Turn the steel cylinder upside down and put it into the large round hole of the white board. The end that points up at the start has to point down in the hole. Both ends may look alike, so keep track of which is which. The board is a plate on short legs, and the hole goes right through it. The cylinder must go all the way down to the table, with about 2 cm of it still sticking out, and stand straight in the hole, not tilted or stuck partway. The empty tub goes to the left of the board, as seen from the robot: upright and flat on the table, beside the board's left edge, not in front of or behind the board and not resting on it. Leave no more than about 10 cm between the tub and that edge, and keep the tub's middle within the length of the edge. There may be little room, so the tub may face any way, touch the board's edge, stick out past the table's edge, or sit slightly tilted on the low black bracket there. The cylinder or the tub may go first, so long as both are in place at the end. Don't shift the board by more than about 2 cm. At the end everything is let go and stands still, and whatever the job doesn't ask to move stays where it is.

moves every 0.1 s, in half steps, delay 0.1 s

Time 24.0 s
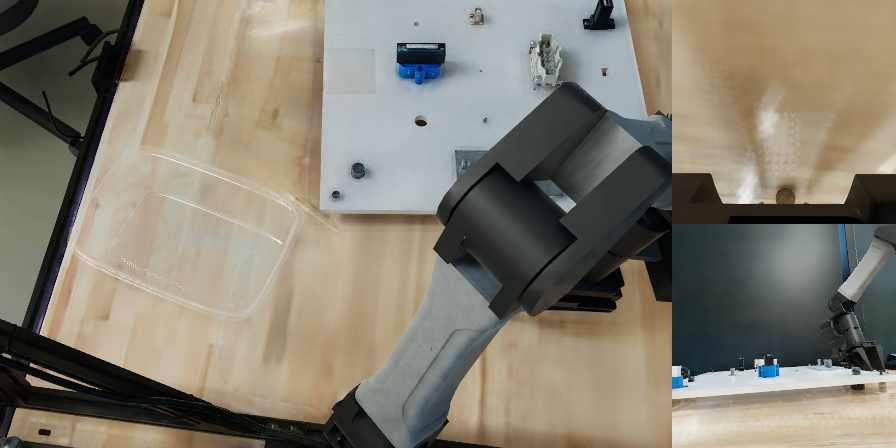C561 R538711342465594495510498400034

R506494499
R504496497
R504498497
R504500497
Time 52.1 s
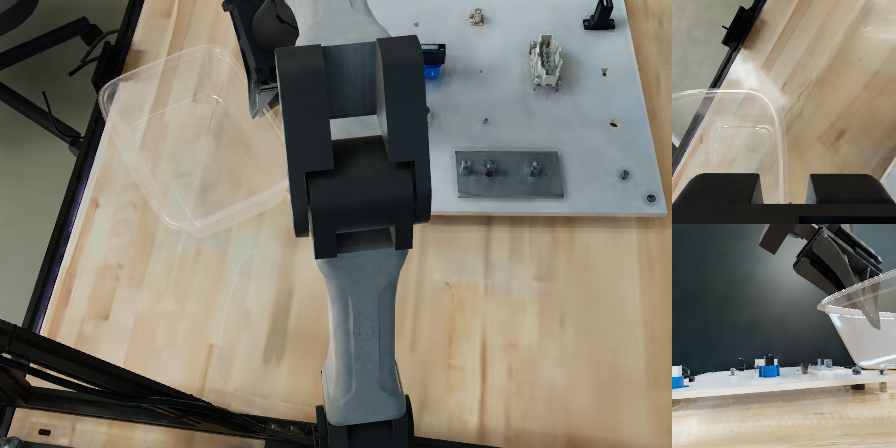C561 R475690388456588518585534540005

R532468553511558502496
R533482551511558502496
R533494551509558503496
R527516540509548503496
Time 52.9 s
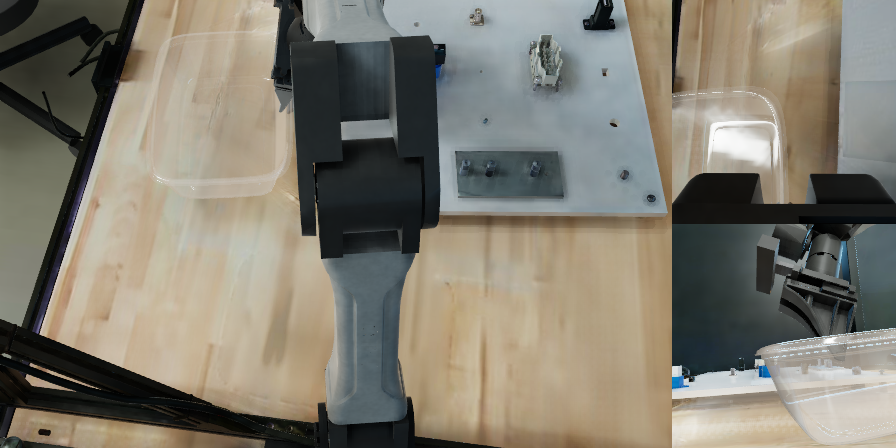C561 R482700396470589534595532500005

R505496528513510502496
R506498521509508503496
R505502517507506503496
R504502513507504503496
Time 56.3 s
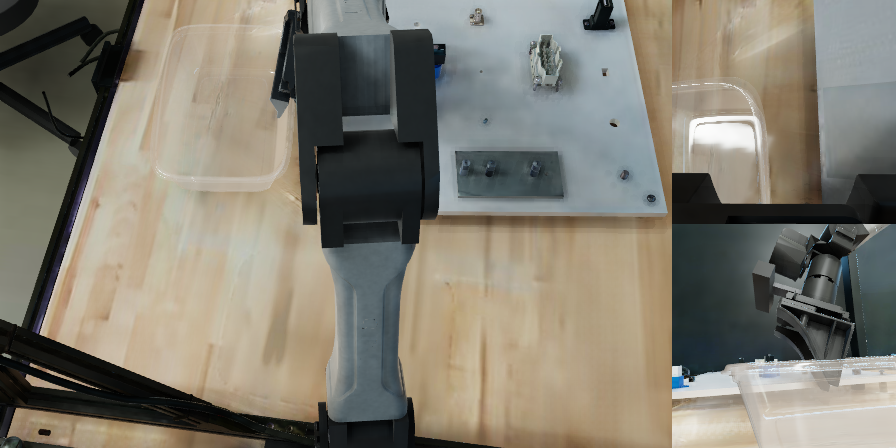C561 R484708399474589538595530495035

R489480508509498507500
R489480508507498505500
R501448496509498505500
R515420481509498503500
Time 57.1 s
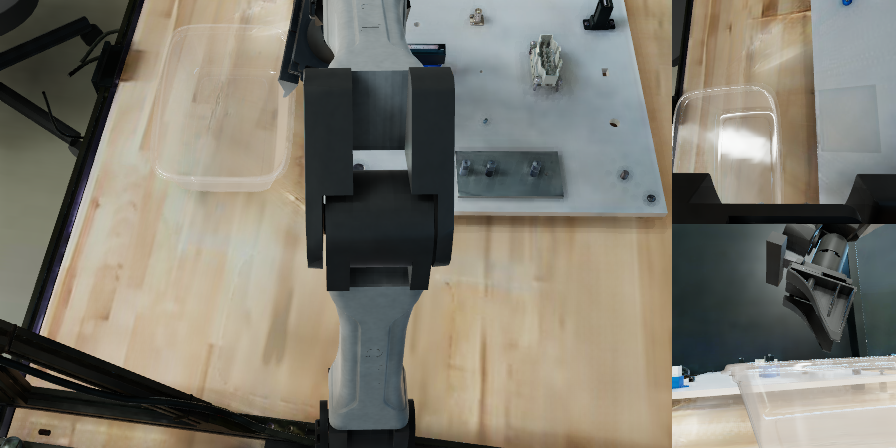C561 R487692396472585545594534496035

R499496482491494497500
R498504488491494497500
R499502494496496499500
hold
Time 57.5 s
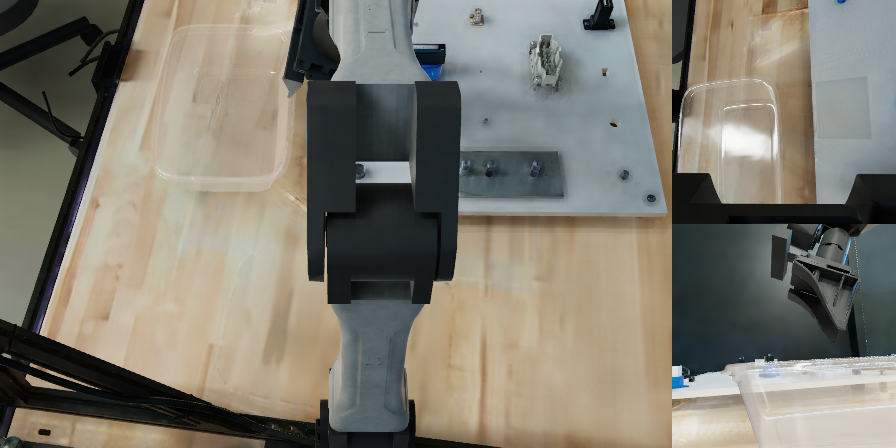C561 R488690393471586543594534496035

hold
hold
hold
R500506500
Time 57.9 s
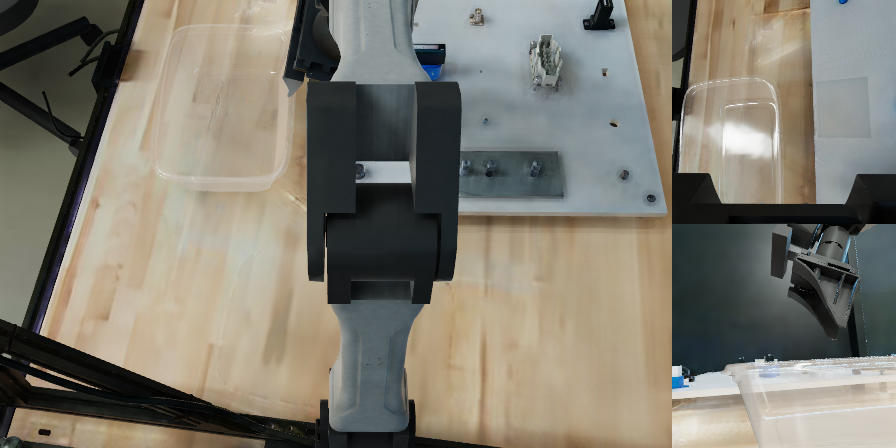C561 R488689393471586542594533497035

R500506500
R500504500
hold
hold
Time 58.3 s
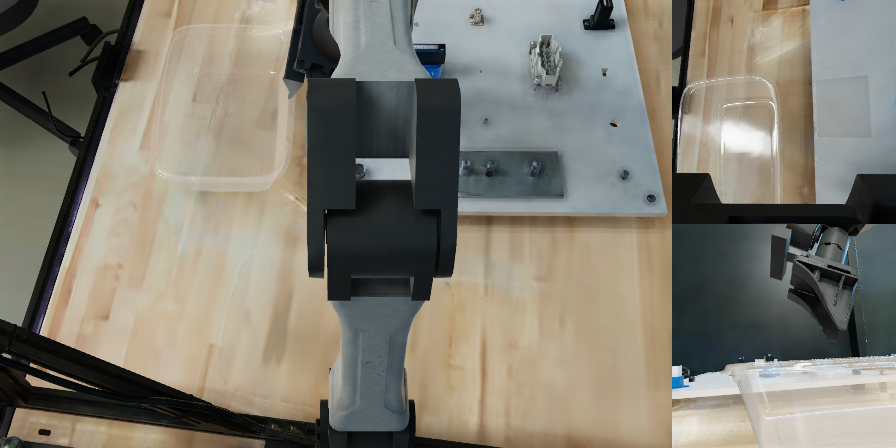C561 R488690393471586541594533496035

hold
hold
hold
hold
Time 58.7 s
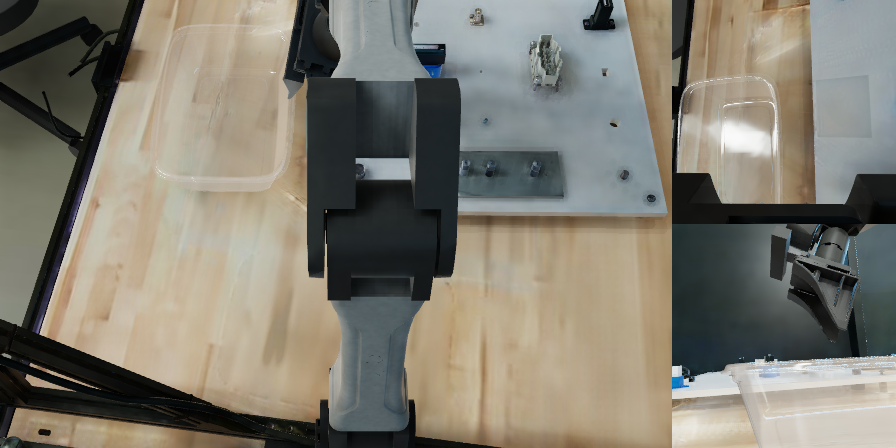C561 R488690393471586541594533496035

hold
hold
hold
hold
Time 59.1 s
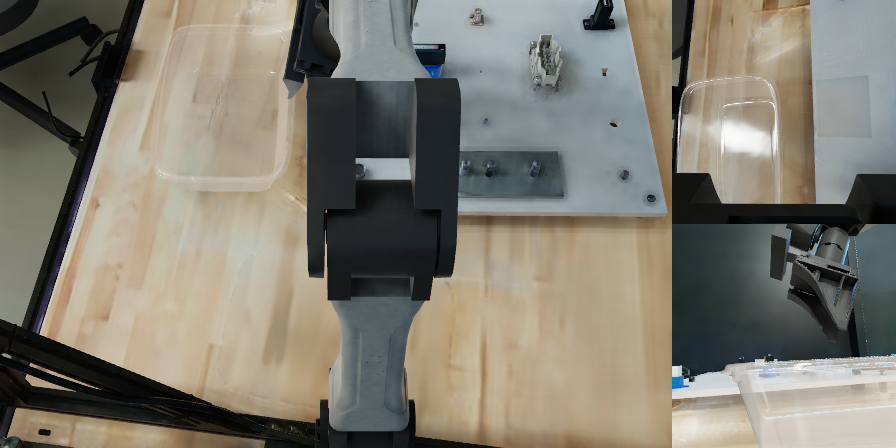C561 R488690393471586541594533496035

hold
hold
hold
hold
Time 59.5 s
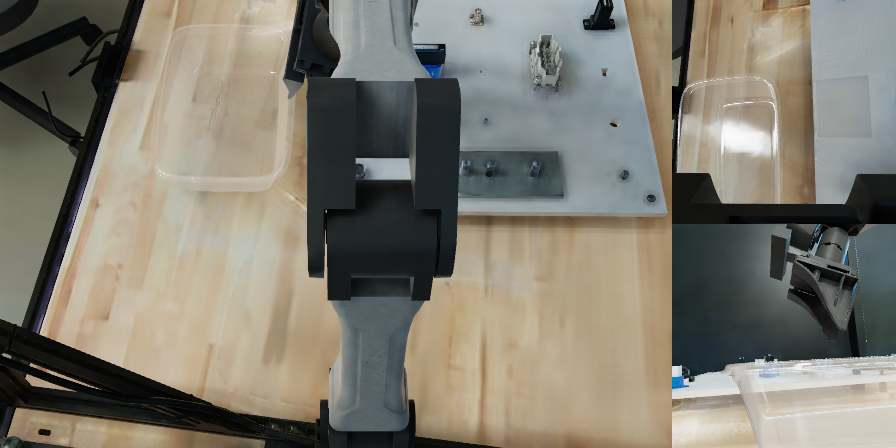C561 R488690393471586541594533496035

done
